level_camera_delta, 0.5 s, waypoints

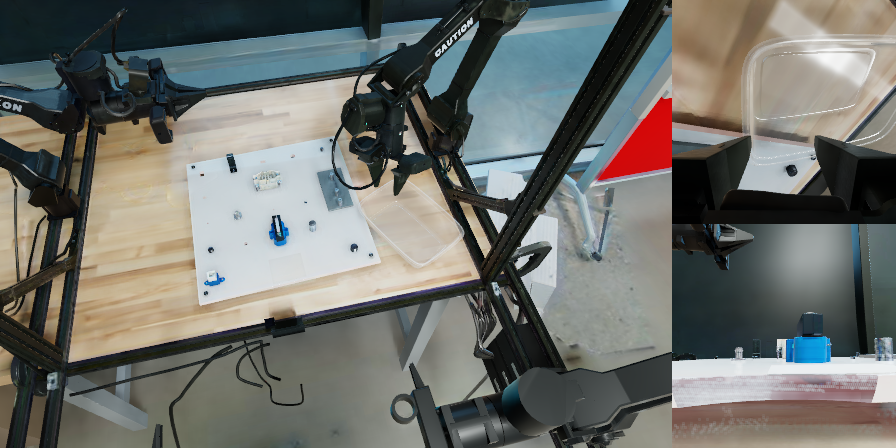R 111 743 607, 0 90 -45, 67 -33 -67, 53. Camera 838, 0 83 56, 100 0 0

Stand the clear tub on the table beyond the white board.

R489526526500513500499
